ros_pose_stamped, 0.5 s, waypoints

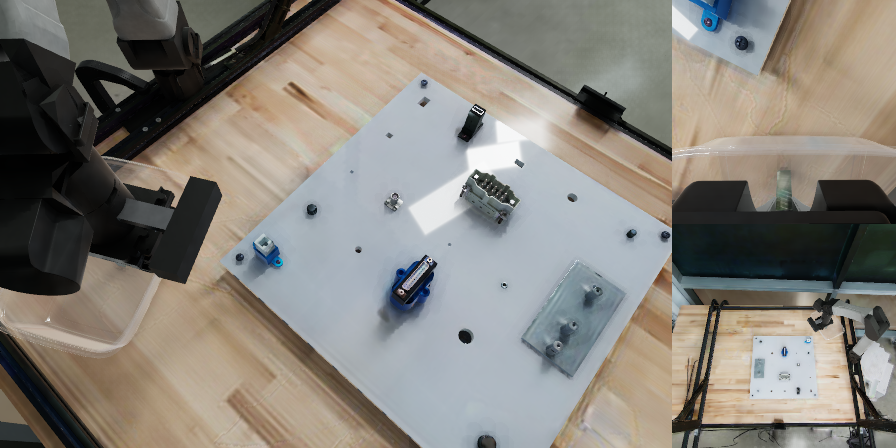R 151 -221 52, -1 1 -100, 46 -89 -1, 13. Camera 487 -211 534, -30 33 -89, 74 67 0
pose: {position: {x: 0.1514, y: -0.2209, z: 0.0519}, orientation: {x: -0.972, y: -0.237, z: 0.004, w: 0.006}}
gripper: {position: 0.0133}

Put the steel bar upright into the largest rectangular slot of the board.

pose: {position: {x: 0.1585, y: -0.1988, z: 0.1149}, orientation: {x: -0.972, y: -0.236, z: 0.005, w: 0.007}}
gripper: {position: 0.0000}
